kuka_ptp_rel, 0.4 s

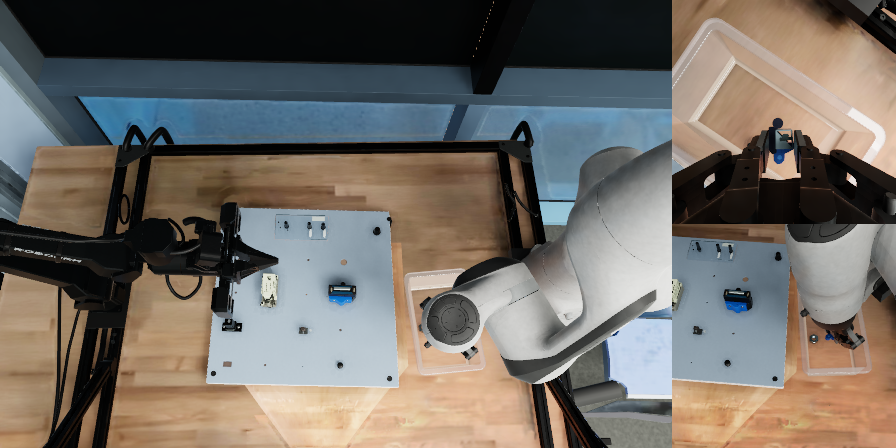R joints 2 -9 26 -173 2 151 121, 221 96 81, -19 -16 -97, -63 78 0, 22. Camera 449 299 1080, -1 -39 -92, -100 0 1

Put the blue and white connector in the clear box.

PTP_REL {A1 -4.12, A2 8.10, A3 -0.20, A4 0.31, A5 -8.65, A6 6.26, A7 10.67}
GRIP(0.4)
